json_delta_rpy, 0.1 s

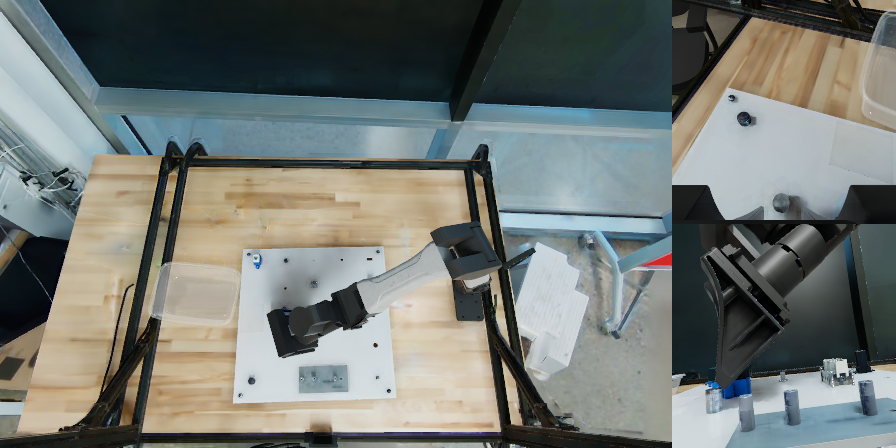R 463 163 63, 71 25 -65, 33 -94 0, 32. Camera 378 291 1063, -3 -40 -91, -100 0 3

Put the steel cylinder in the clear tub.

{"arm": {"position": {"x": 1.0, "y": 0.4, "z": -2.6}, "rotation": {"roll": -0.1, "pitch": 0.0, "yaw": 0.0}}}
